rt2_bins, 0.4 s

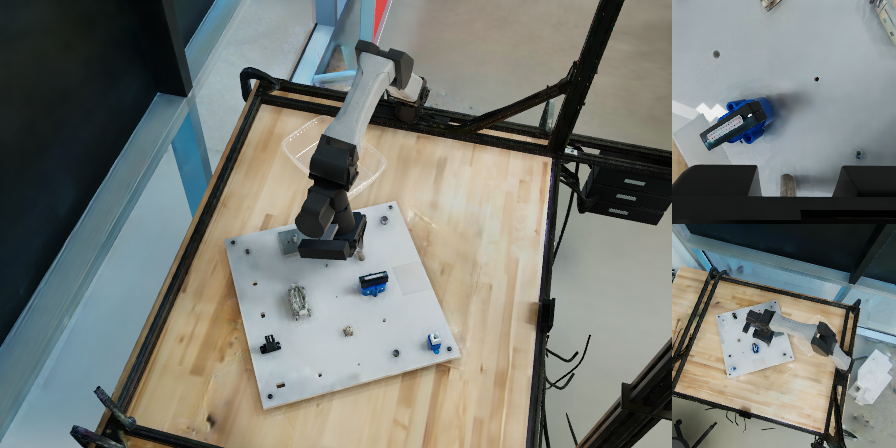R 434 -24 67, 19 29 -94, -1 -96 -29, 13. Camera 1203 130 1237, -56 -15 -81, -25 97 0

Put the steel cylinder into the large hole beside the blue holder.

0 128 132 126 100 128 128 255
